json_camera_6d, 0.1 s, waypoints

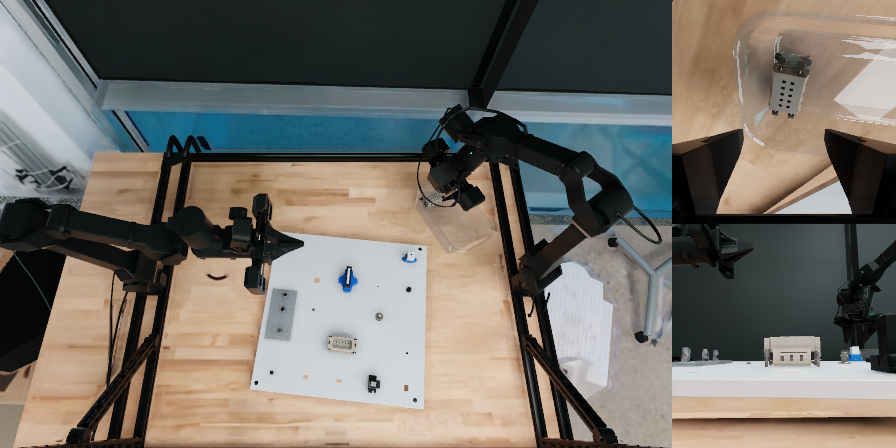R 259 -91 1074, -29 41 87, 51 83 -22, 60. Camera 1033, 0 -42 -91
{"arm": {"position": [0.259, -0.091, 1.074], "rotation": [0.808, -0.380, 0.449, 0.514, 0.829, -0.223], "gripper": 0.060}}

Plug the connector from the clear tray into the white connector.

{"arm": {"position": [0.260, -0.089, 1.079], "rotation": [0.812, -0.406, 0.420, 0.526, 0.820, -0.224], "gripper": 0.060}}
